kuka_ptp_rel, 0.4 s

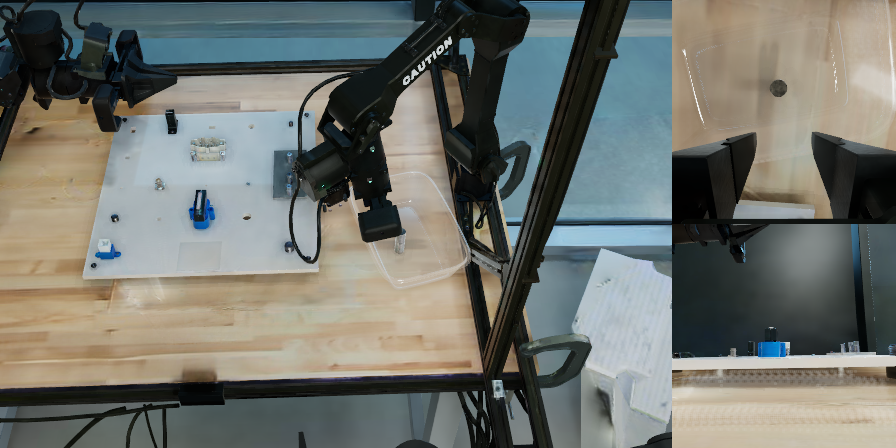R joints 32 89 63 -73 -5 27, 179 132 96, -19 -1 -98, -9 100 1, 42. Camera 274 914 1015, -2 -64 -76, -100 3 0

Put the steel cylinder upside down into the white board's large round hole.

PTP_REL {A1 -1.70, A2 8.76, A3 4.37, A4 -5.50, A5 -3.62, A6 -3.89}
GRIP(41.5)
